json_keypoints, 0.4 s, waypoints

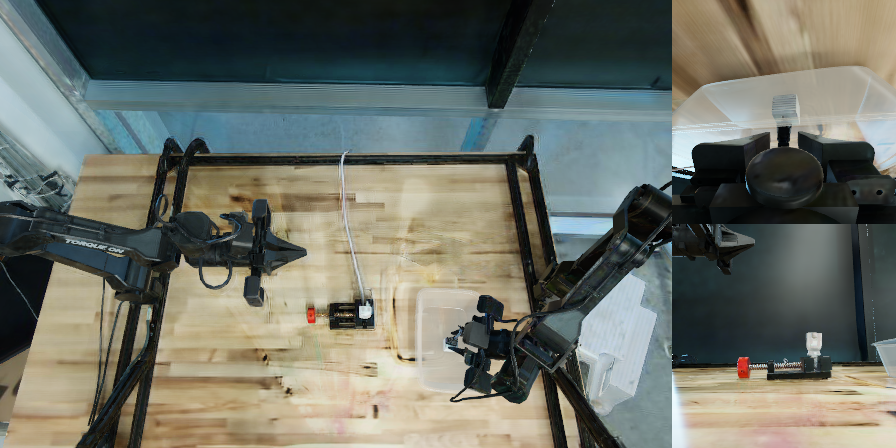R 226 114 48, 62 -20 -75, 27 96 -4, 28. Camera 462 305 1038, 2 -42 -91, -100 -1 -2
{"arm": {"points": [151.3, 138.2, 138.7, 219.8, 90.9, 49.1, 232.6, 136.8, 47.3]}}

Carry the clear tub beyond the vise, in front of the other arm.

{"arm": {"points": [107.4, 123.9, 170.6, 195.0, 95.5, 89.9, 191.6, 143.4, 83.9]}}
